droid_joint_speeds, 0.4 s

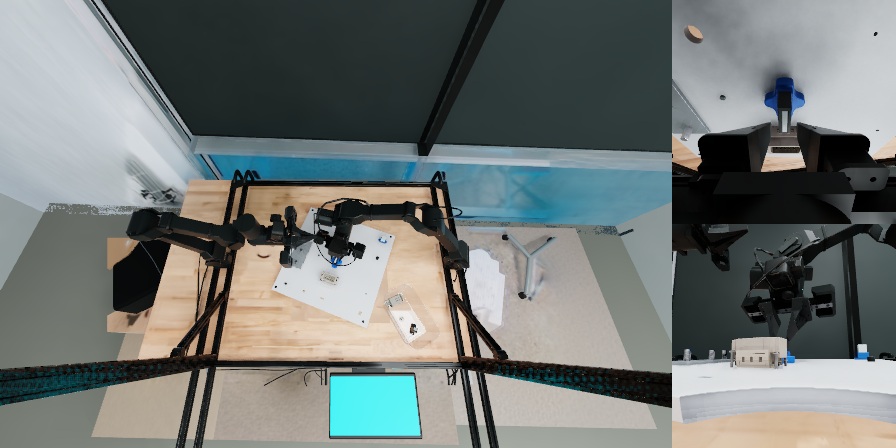R joints -9 129 108 -62 -29 -78, 467 7 78, 17 46 -87, -94 34 0, 26. Camera 467 311 1029, 0 -42 -91, -100 -2 0

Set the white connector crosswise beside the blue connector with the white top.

[0.12, -0.32, -0.23, 0.00, 0.26, 0.90, 0.66]
